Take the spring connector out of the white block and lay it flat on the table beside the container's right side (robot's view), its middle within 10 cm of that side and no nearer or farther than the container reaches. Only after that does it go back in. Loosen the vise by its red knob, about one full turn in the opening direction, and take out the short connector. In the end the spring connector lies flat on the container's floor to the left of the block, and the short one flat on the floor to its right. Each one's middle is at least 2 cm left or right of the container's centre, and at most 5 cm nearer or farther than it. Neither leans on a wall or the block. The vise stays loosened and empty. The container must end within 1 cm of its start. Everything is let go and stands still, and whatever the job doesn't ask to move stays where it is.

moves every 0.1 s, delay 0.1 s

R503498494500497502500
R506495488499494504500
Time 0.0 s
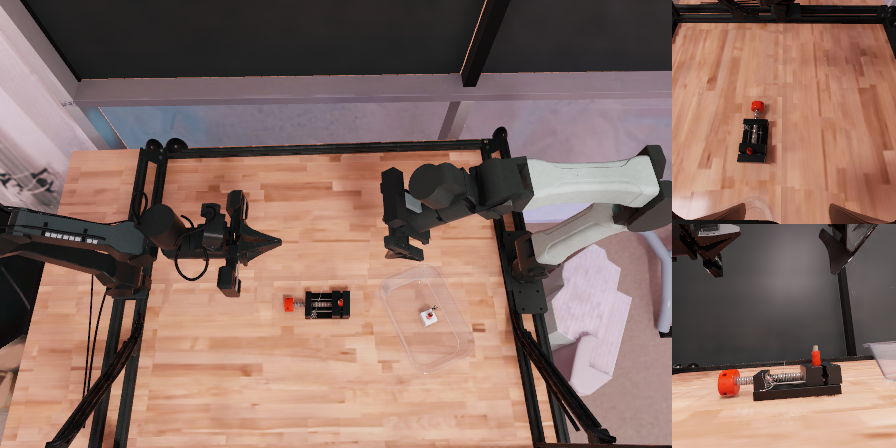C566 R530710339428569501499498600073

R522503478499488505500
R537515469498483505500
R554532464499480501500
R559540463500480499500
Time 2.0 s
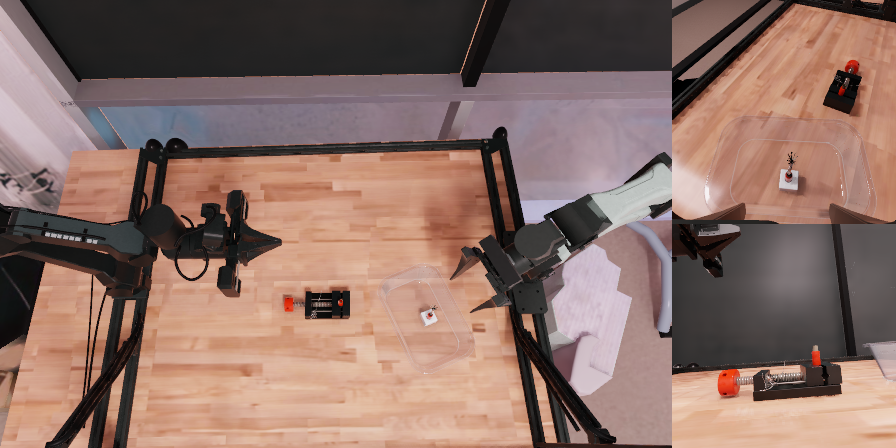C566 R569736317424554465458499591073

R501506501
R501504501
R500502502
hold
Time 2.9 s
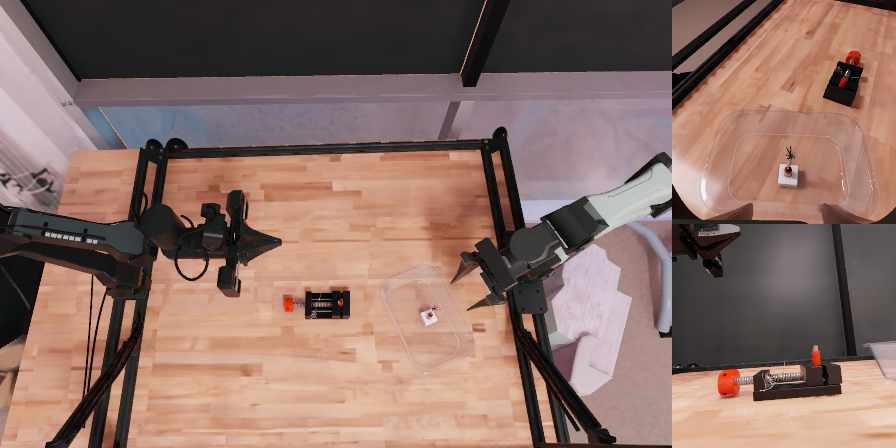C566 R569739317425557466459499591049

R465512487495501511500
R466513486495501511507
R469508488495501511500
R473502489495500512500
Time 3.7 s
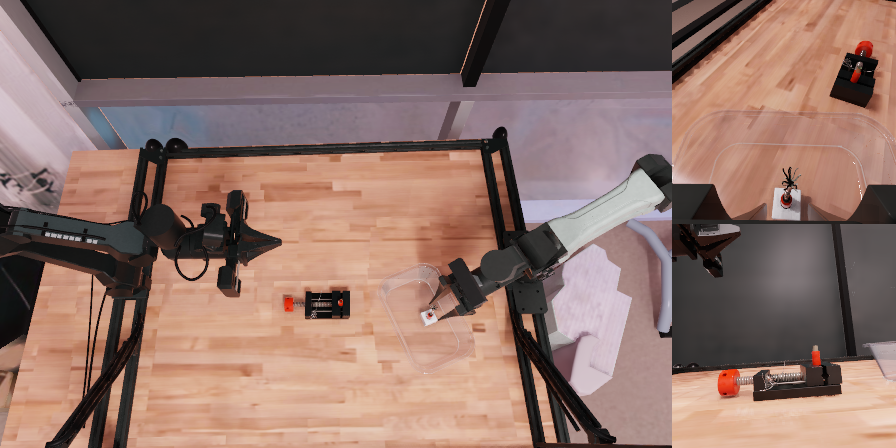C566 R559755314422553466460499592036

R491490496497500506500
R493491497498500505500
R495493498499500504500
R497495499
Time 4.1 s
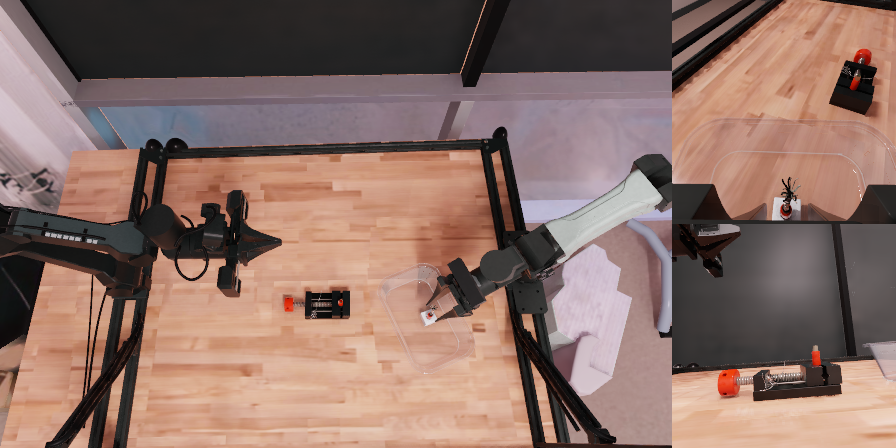C566 R557754313420550466460499592036

R497496499
R498497499
R499498499
R499498500
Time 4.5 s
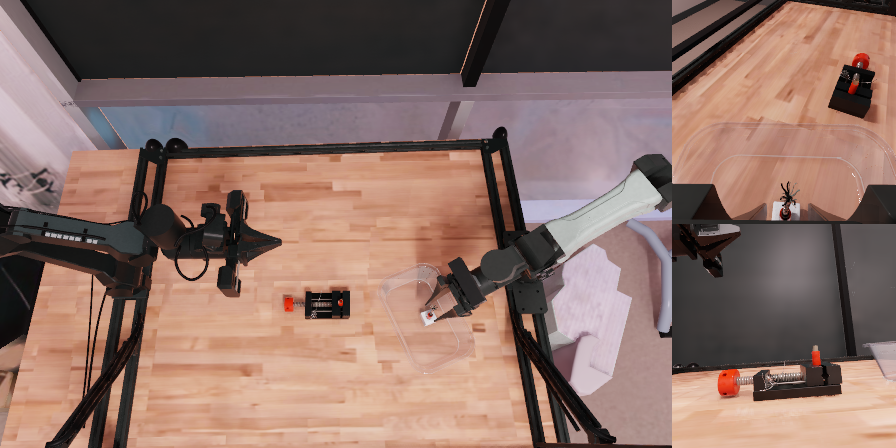C566 R556753313420549466460499592036

hold
hold
hold
R501500500500499499464
R501501500500500499464
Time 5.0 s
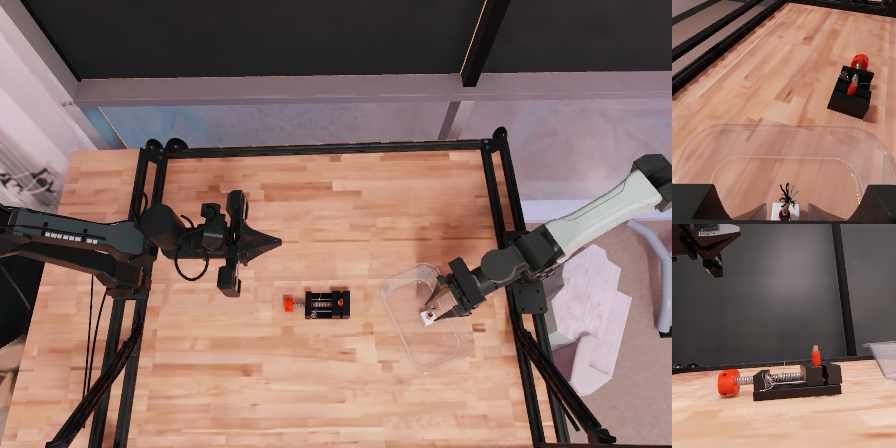C566 R556753313419548466461499592029

R501495499500499498478
R501489500
R502486500
R503484501501500497500
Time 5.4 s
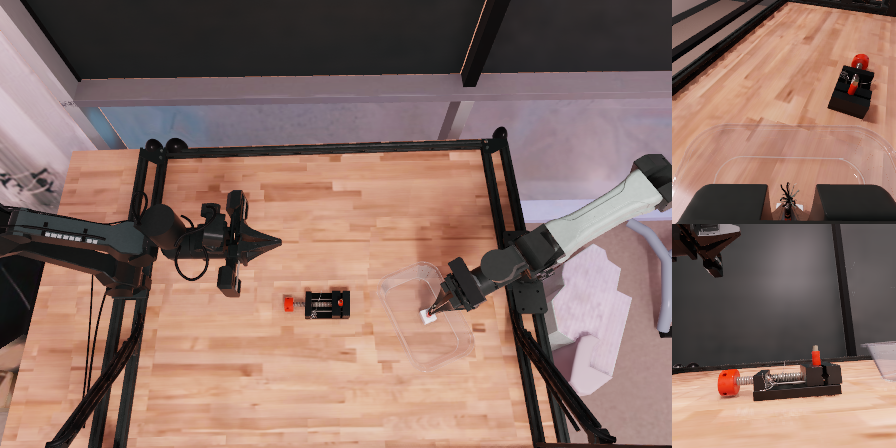C566 R556753313420549466460499592004

R505475500501499497496
R507467498501497497496
R507464503502497493496
R507467509504497488496
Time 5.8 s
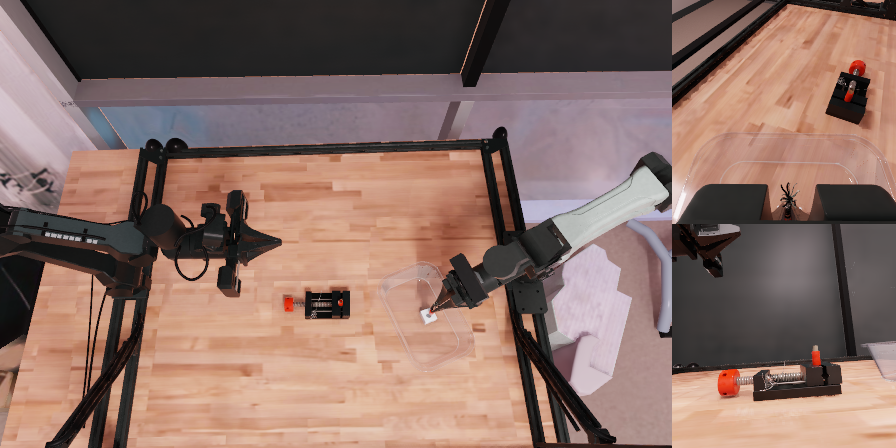C566 R556746313420550466460499592004

R507481526509499476496
R508494539512500465496
R510506551516502455496
R514508554517501451496
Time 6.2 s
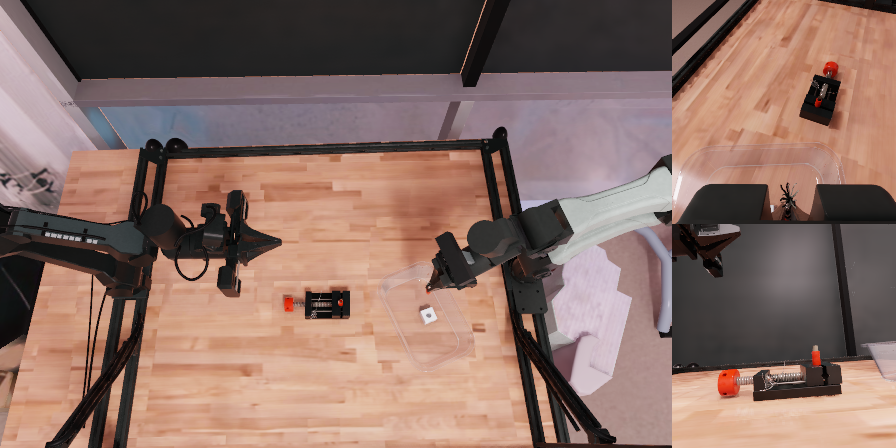C566 R552736323428566476467498595004

R515510552516500451496
R515512550514500453496
R515518547513500454496
R514521547513501455496
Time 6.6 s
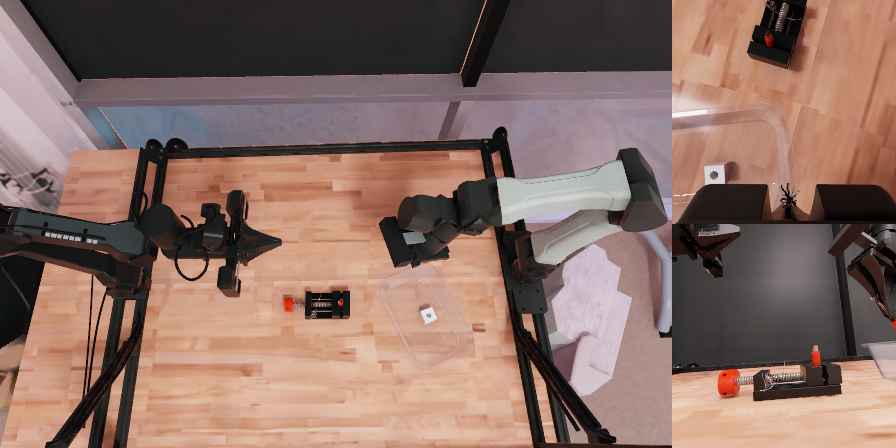C566 R550741340467594491472500596004

R511518543512502459496
R507512541511502464496
R504509533509502471496
R501508527508502477496
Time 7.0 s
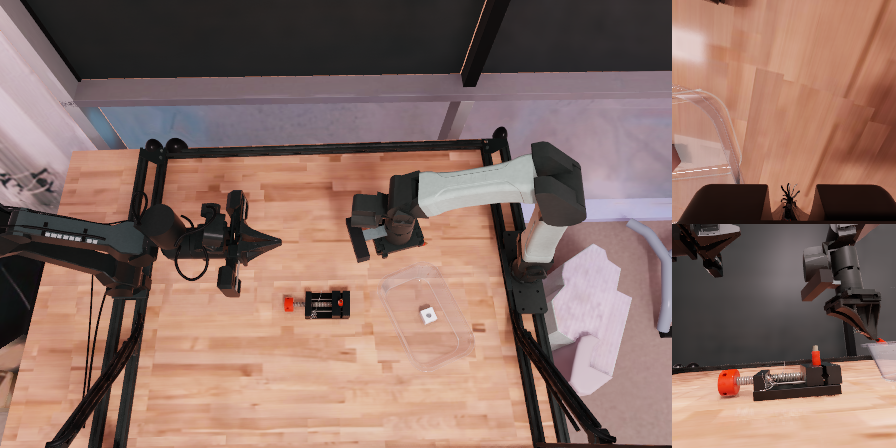C566 R549750352506600501476501597004

R501514518506501482496
R500520511504501487496
R503524506503501489496
R503526503502501490496
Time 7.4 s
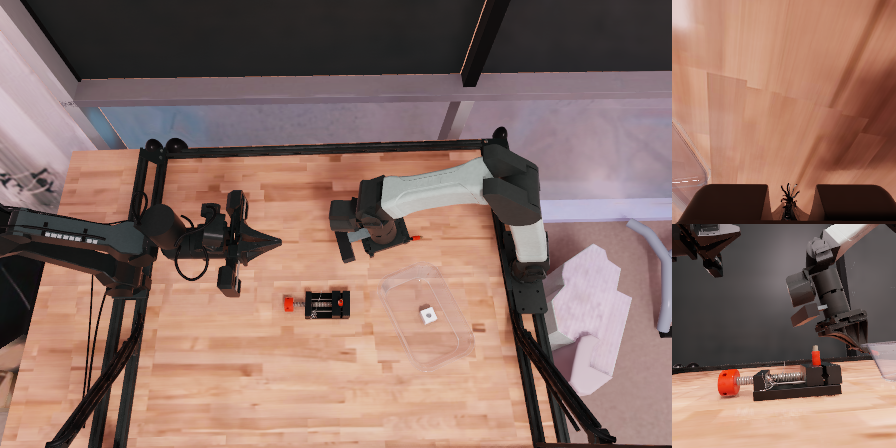C566 R548757357524597506476500597004

R501519501501501493496
R499512500500501496496
R496504500
R495501500
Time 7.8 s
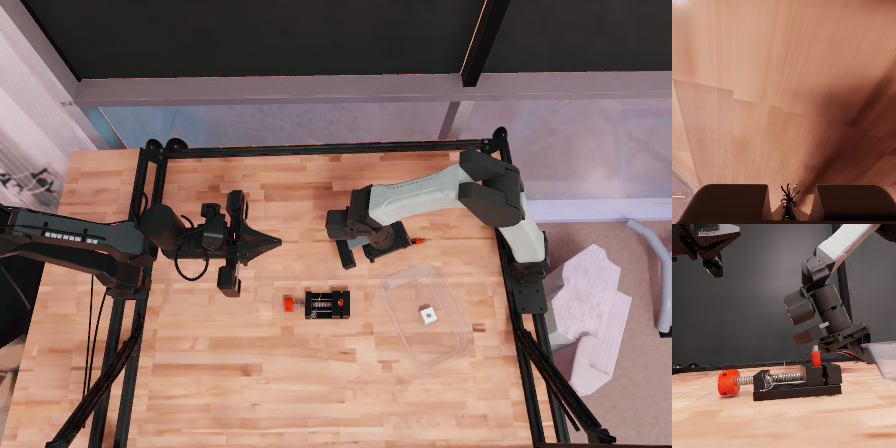C566 R550763357532594506476502597004

R495501500
R495501500
R495501500
R495501500
R495501500
R495500500
R496499500
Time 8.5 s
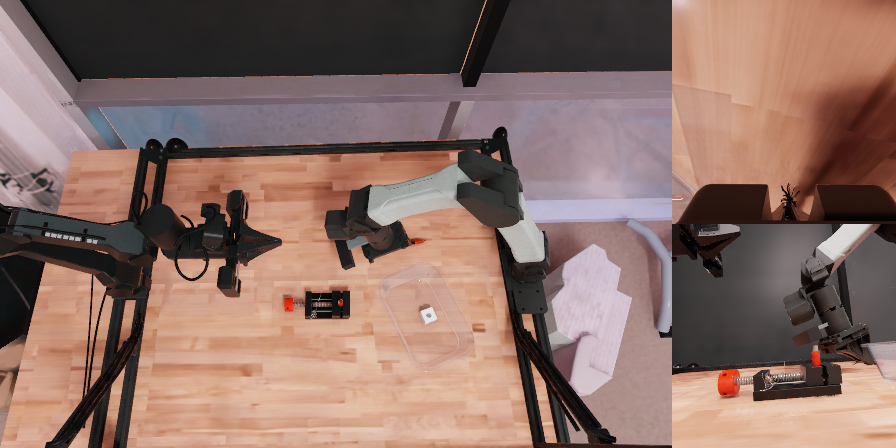C566 R550764357532594506476502597004

R498499500
hold
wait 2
R500501501500500500518
R499501501501500500518
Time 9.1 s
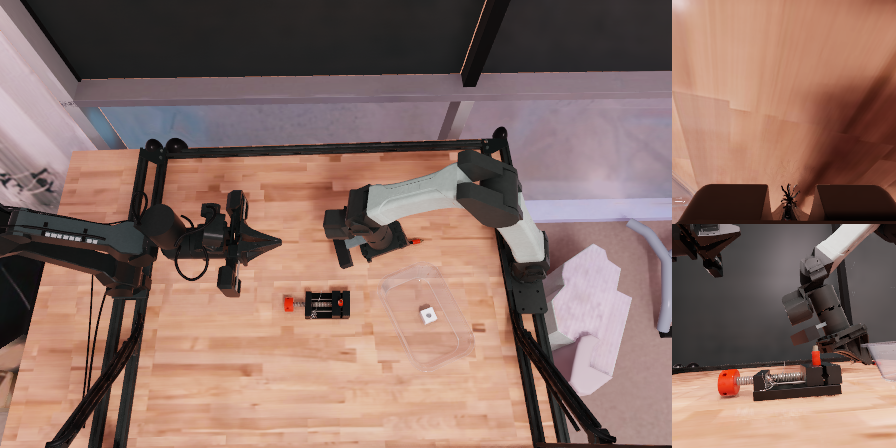C566 R549763357531595506477502597005

R497495502503499504516
R495489503505498507500
R495471504508497516500
R496453503510496525500
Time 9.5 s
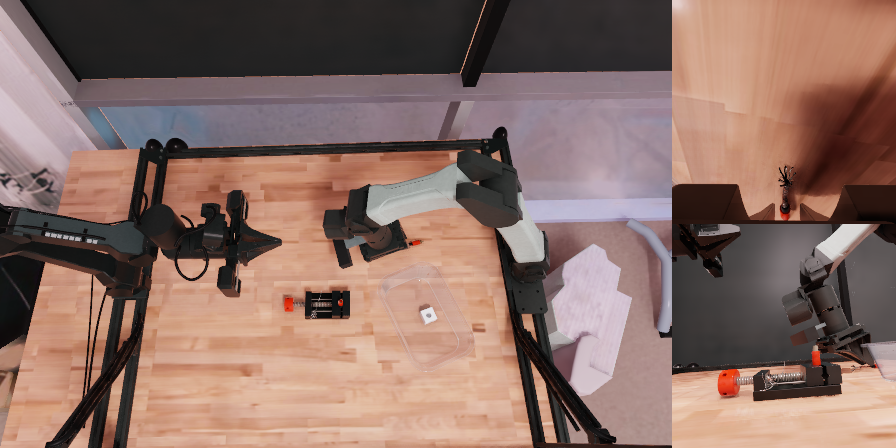C566 R548763358530595508477499597022

R486441492509498535532
R473441482507500541532
R458455472503503544520
R450468466500505545500
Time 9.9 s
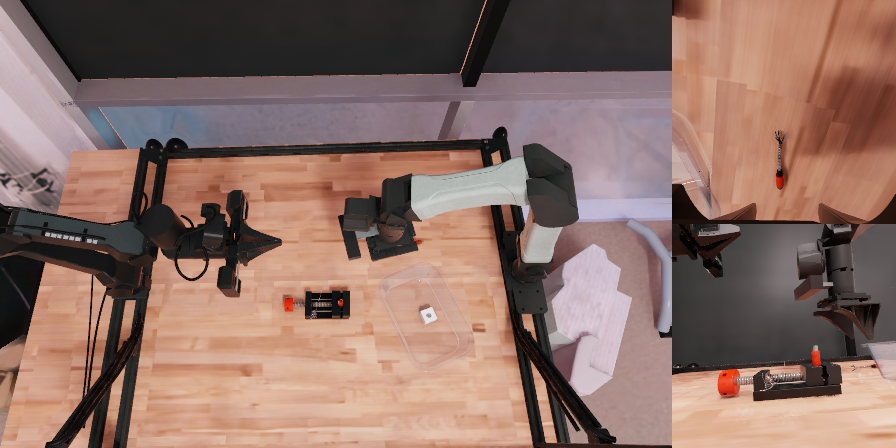C566 R544746355497599517478483596055

R449473466499507546500
R448470468498508548500
R444470466502507546500
R438471463506506545500
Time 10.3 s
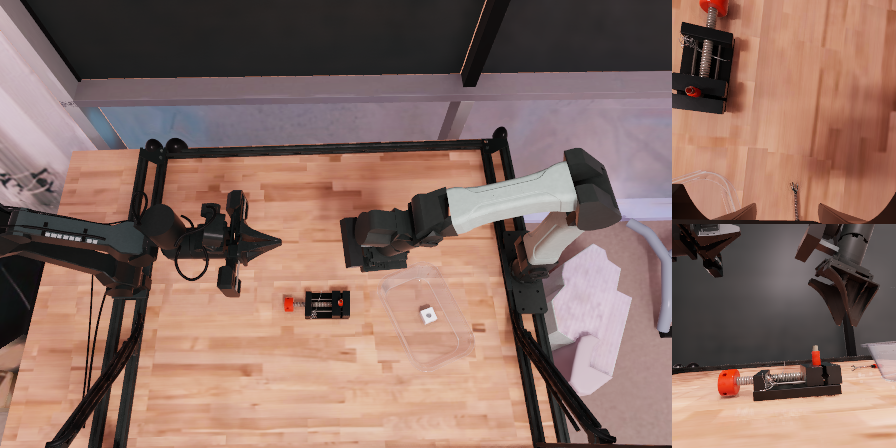C566 R530740344458589519490475596054

R436484458514502535500
R441497458522500525500
R444509462526500515500
R447509465528500512500
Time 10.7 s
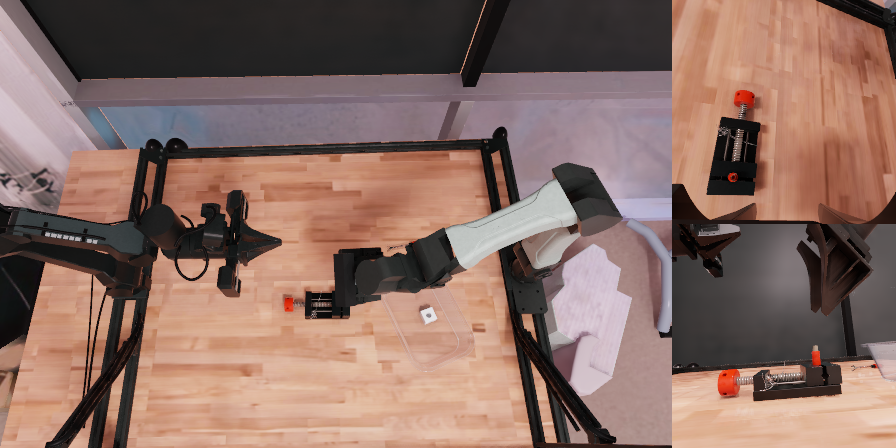C566 R512739329433569528496459591054

R449497470524499513500
R452489473521499513500
R458494481515499511500
R463504488511499508500
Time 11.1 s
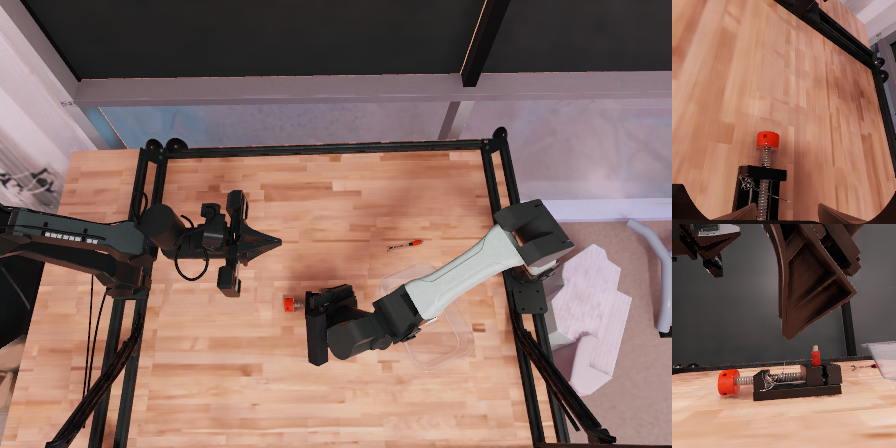C566 R496745317428556540497440580054

R473518496507499504500
R479526499504499502500
R488520501502499501500
R493510501501499501500
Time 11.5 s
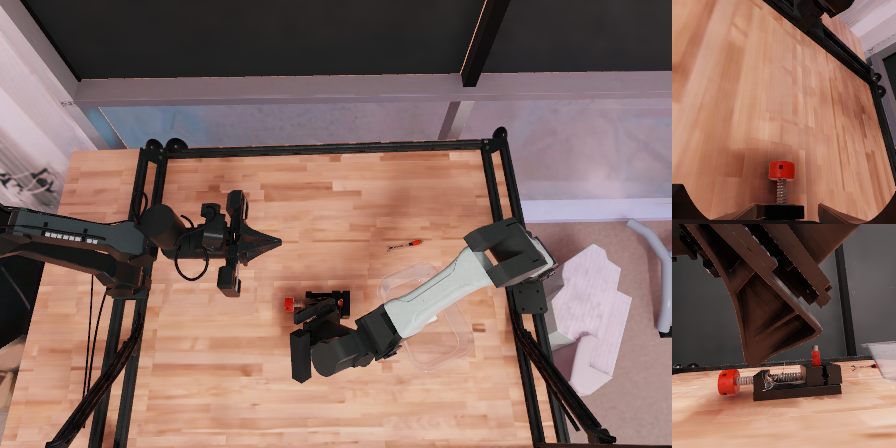C566 R489753314426552542498435576054

R495499502
R495496502
R497497503
R498498503
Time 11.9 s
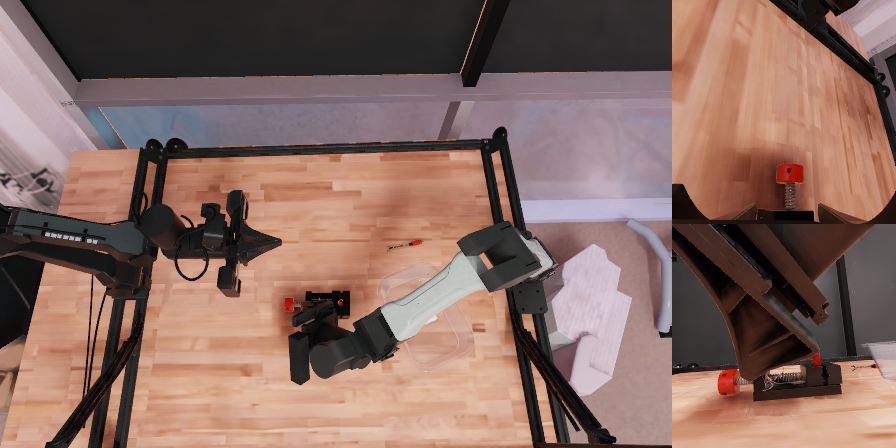C566 R488754314425551542498435576054

R498498503
R498498503
R499499504
R499499503
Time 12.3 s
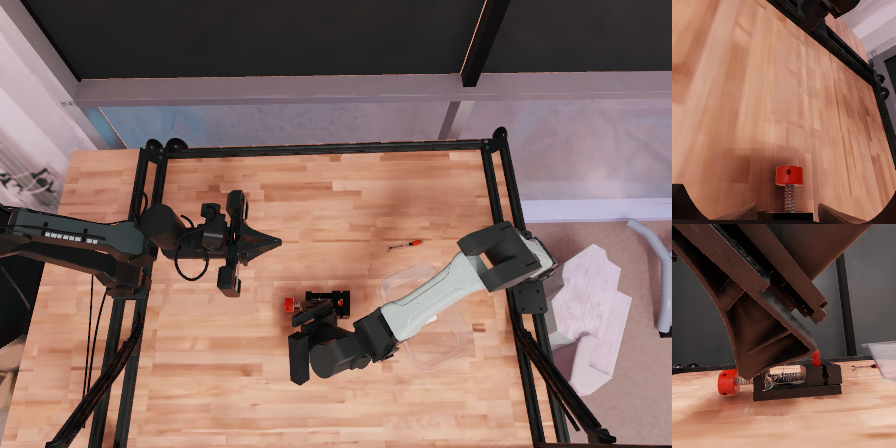C566 R487754314425551542498435576054

R500500503
hold
hold
hold
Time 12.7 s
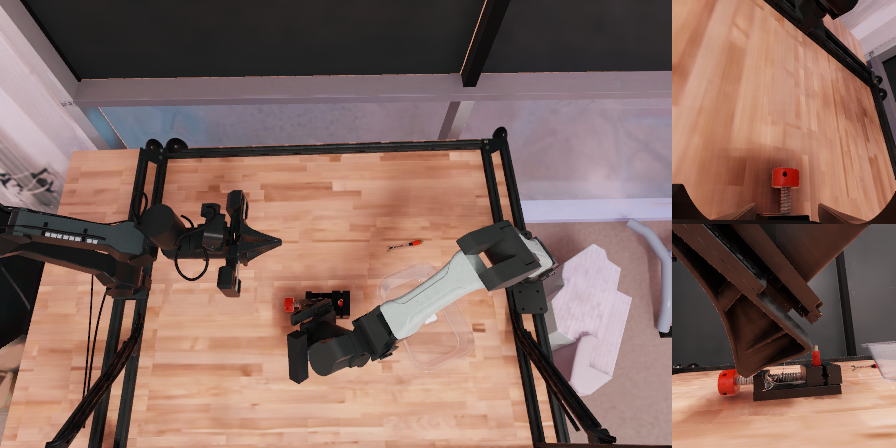C566 R487754315425550542498434575054

R502501500
R502501500
hold
R502501500
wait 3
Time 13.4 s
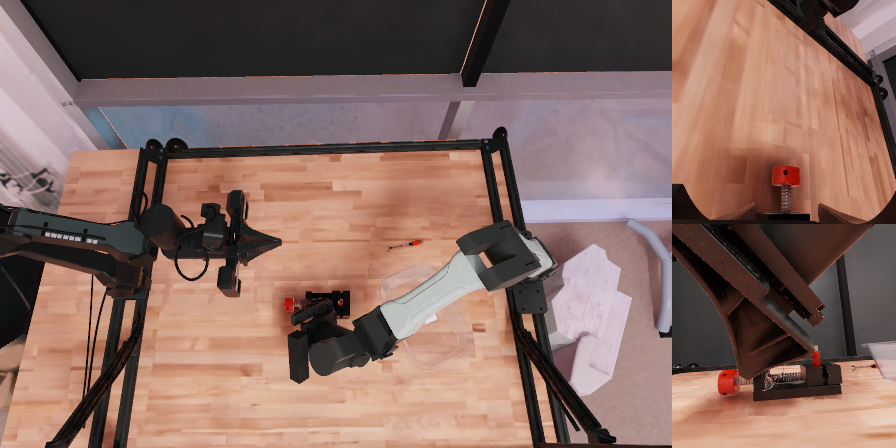C566 R487754315425551542498434575054

hold
R492501500500499500486
R483504502500499499486
R475505504499499500500
R467507504499499501505
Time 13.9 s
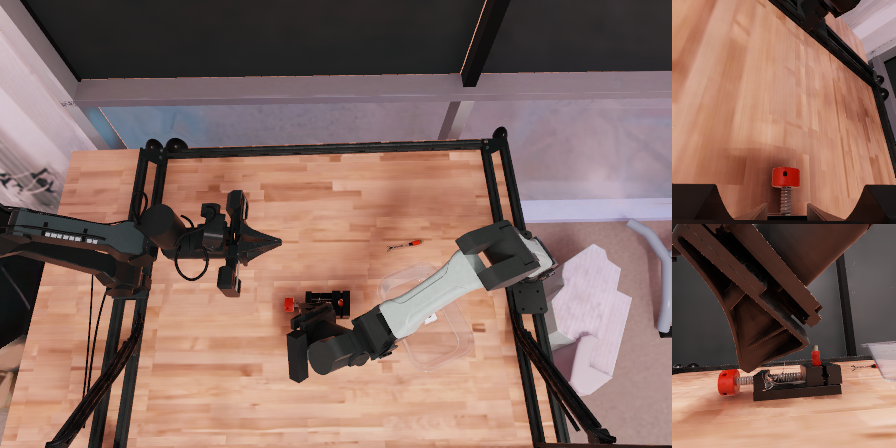C566 R486754315425551542498434575037

R475512506
R483516505501499499500
R490516505
R491515505
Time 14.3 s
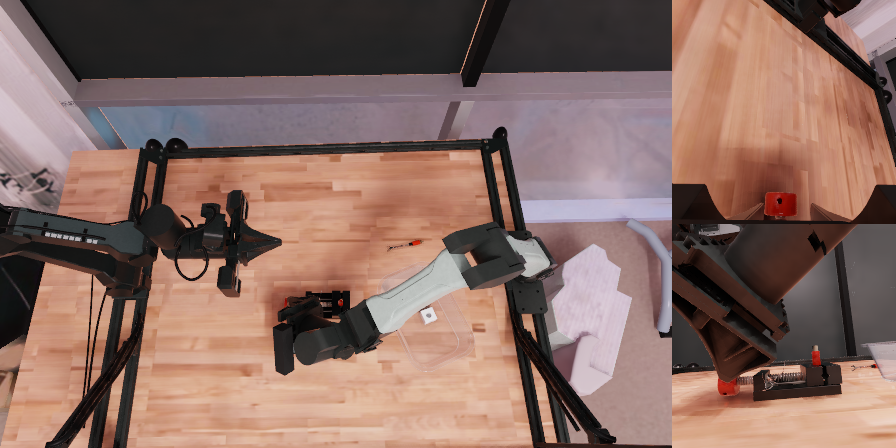C566 R480757319425551542498435576041

R493511504
R495511504
R498512503
R500513501
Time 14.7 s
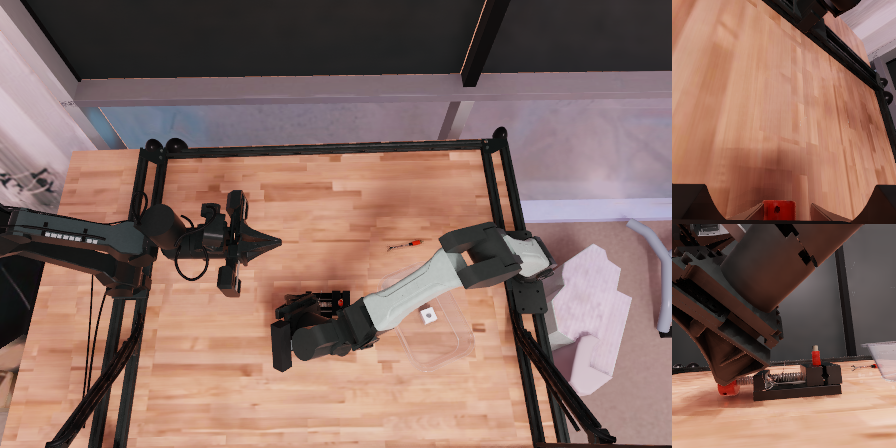C566 R479758320424550542499435576041

R500512501
R499511501
R500511501
R500511501
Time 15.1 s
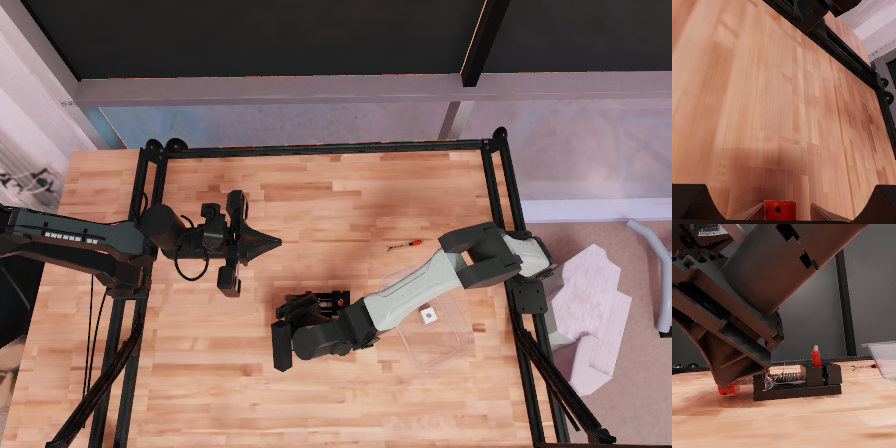C566 R479758320424550541498435576041

R500511501
R501509501
R501505501
hold
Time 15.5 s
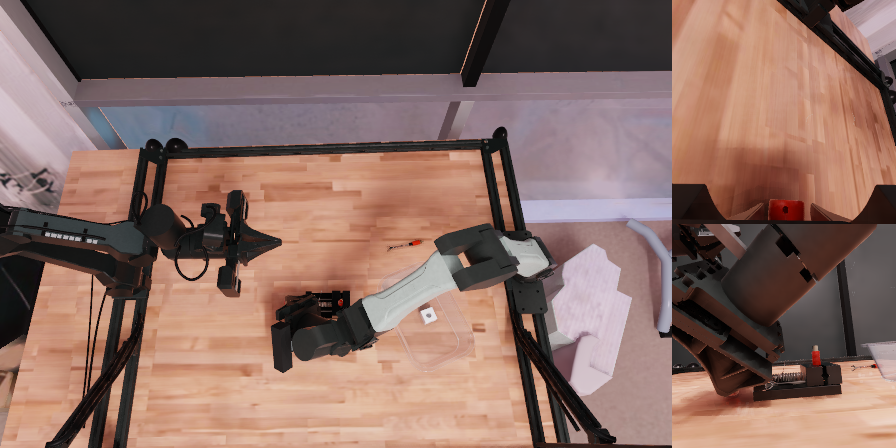C566 R479761320425551542497434575040

hold
R500498500
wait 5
R499498500
R499498500
R499498499
R499498499
R499498499
R499498499
hold
R499498499
R500499498500500500460
R501500497499500499460
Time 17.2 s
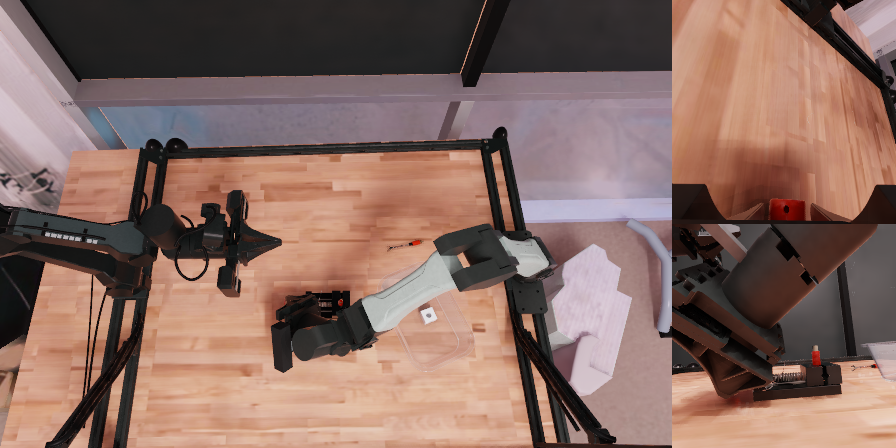C566 R479761321425551542497434575035

R501501496491500499471
R502501495483500498471
R501498493468500499471
R500495491455499499490
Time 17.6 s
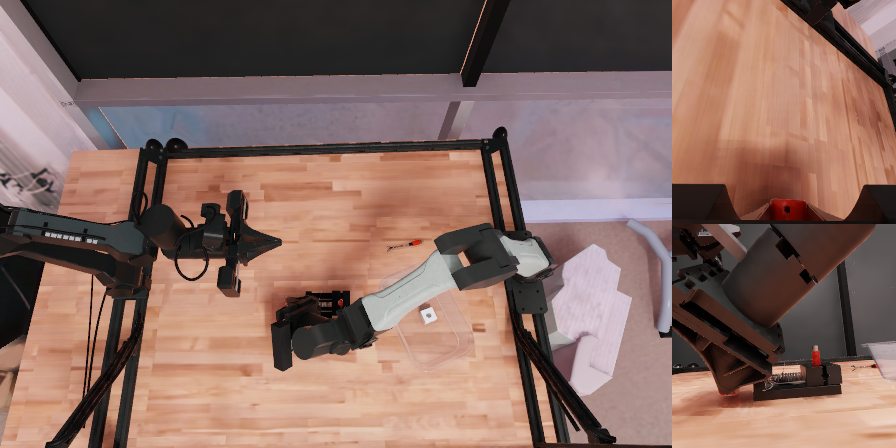C566 R479761321425553539497438578029

R499490490443498500490
R498486489437498501490
R499487490433498500490
R501489491431498499490
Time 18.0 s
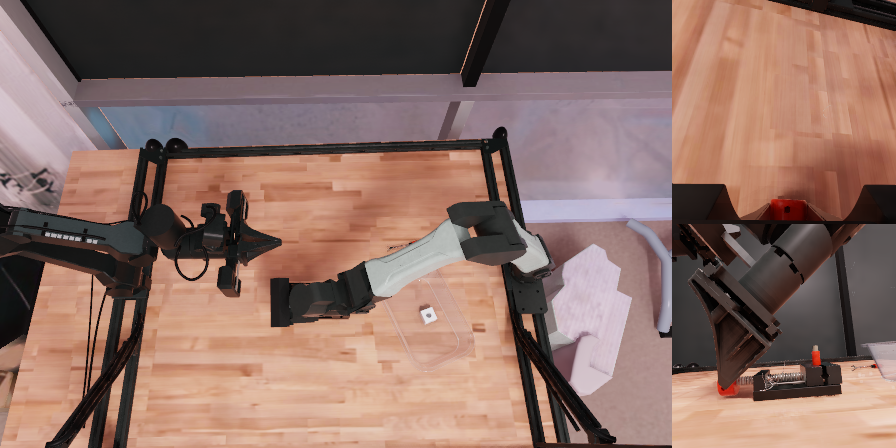C566 R479761321426567509498485599029

R502490494433499499490
R503491496436500499490
R504493498444500498490
R504494501449501498490
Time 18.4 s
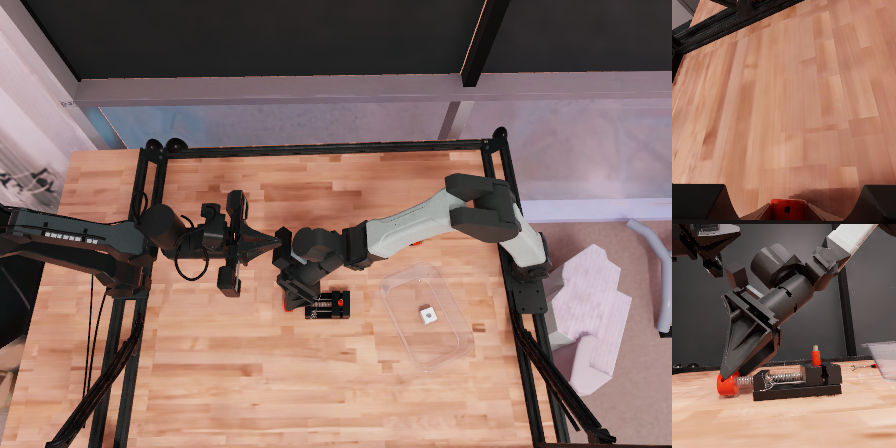C566 R479761321425558468498546589029

R502497503462503498490
R501499505473504498490
R500499505484504497490
R500499505489504497490
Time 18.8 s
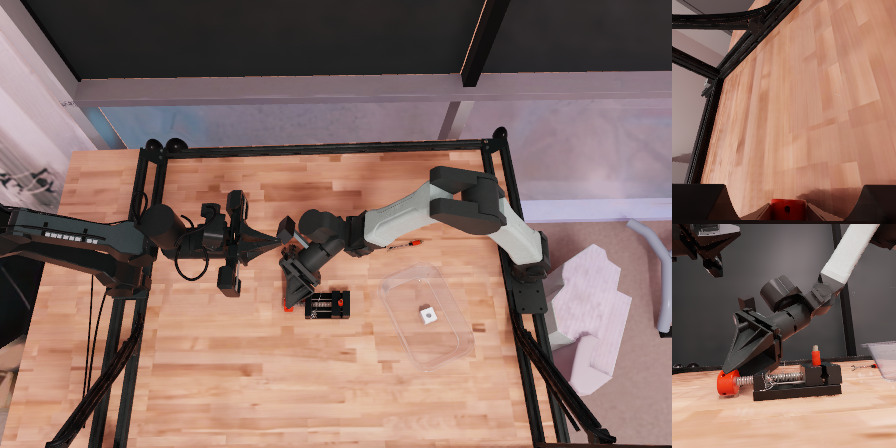C566 R479761322425544451498573568029

R500500506493504497514
R499500507495505497511
R498499510505505497514
R499499512516504498500
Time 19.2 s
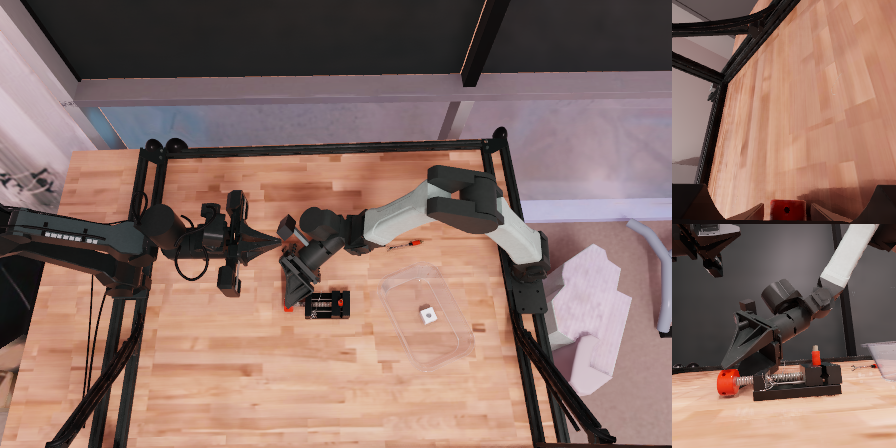C566 R479761322424542450499576565041

R501496513534504497500
R503492515550504496500
R505489514563505496500
R507488510571504496500
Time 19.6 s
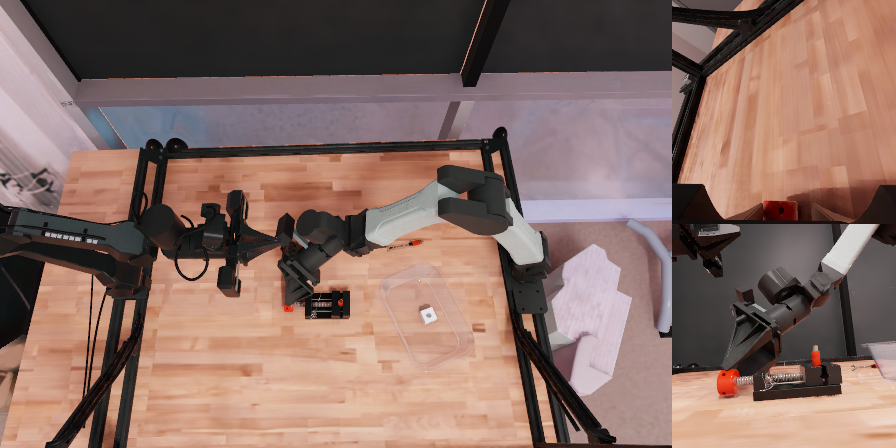C566 R478760324424554464500555583042

R509490506574504496500
R511490507574504496500
R507487508570506498500
R501485508565507501500
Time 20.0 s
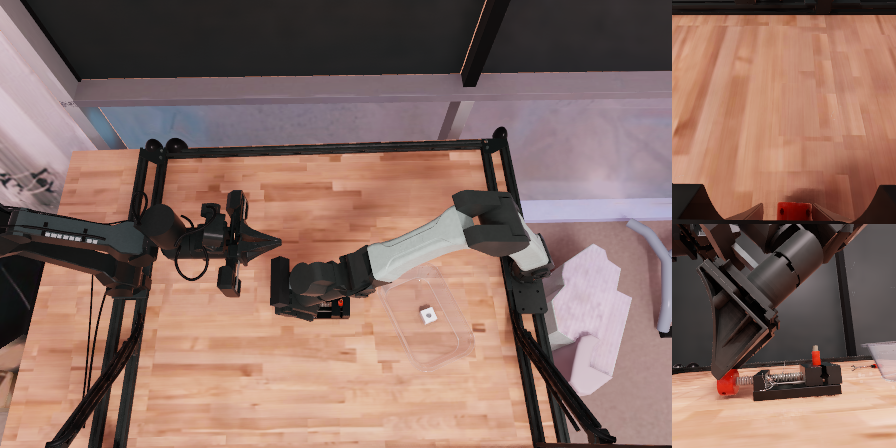C566 R478758319424565503497492600042

R501498509555506500500
R507512513548506497500
R508517519535506497500
R502512519524505499500
